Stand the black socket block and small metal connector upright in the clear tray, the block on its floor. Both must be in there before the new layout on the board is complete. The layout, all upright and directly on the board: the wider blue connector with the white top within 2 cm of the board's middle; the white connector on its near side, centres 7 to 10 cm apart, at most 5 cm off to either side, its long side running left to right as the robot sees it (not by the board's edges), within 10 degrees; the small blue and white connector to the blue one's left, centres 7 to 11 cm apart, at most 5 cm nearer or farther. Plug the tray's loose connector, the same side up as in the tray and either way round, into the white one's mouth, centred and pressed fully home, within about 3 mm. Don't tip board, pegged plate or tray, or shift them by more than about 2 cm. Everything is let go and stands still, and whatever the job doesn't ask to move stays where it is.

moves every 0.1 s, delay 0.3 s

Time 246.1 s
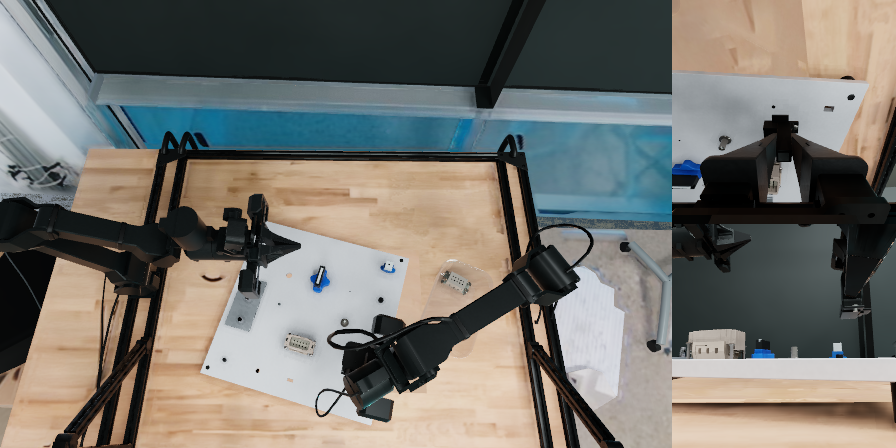C565 R514737276474596506478500402013

R511498506500502500490
R523495511500503500490
R538495520500506499490
R547497526500507499490
R552500529500508500490
R553501529500507500490
R553508529500507500490
R552513528500508500490
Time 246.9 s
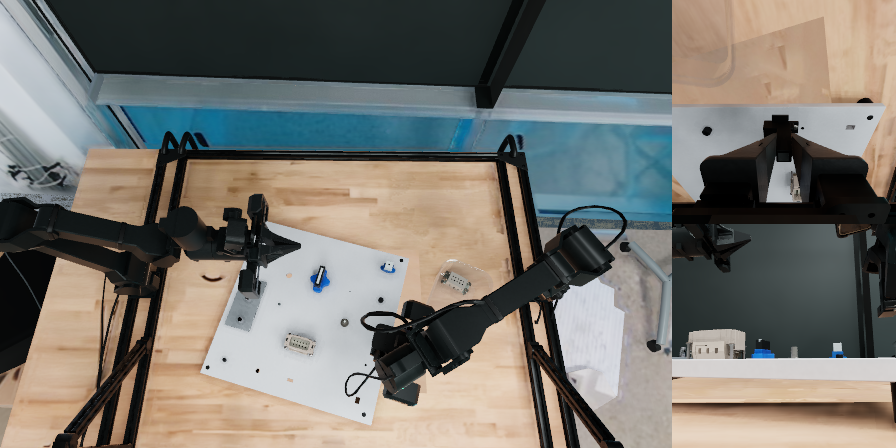C565 R533734286475597508469500405013

R539524521500507500490
R527532515500506500490
R513534508
R504533503
R500524500
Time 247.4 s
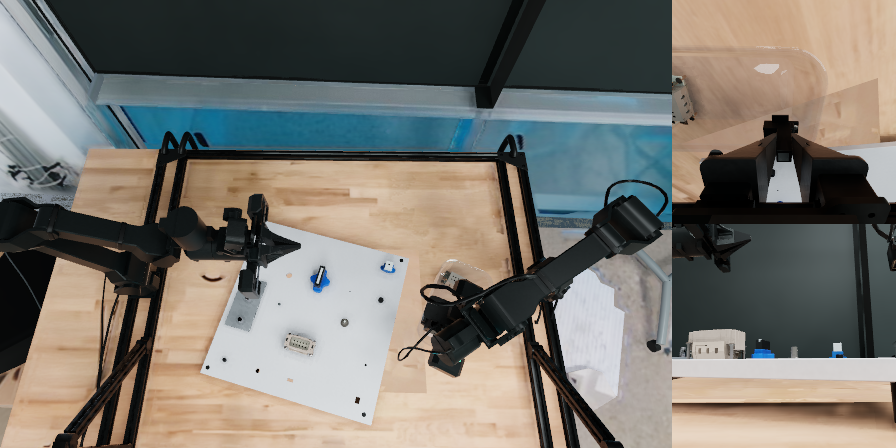C565 R555743298476597511458500409013

R500515500
R500506500
R500503500
hold
hold
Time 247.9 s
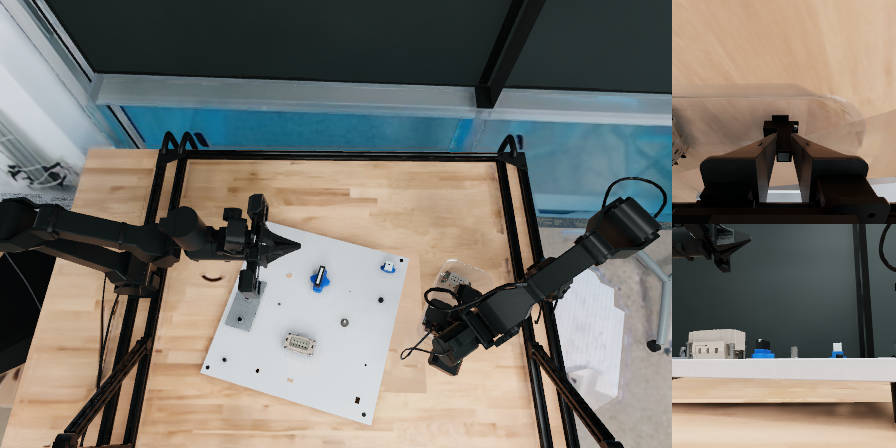C565 R556753298476596511457500410013

R500500500500500500524
R500500500500500500524
R500500501500500500519
hold
hold
hold
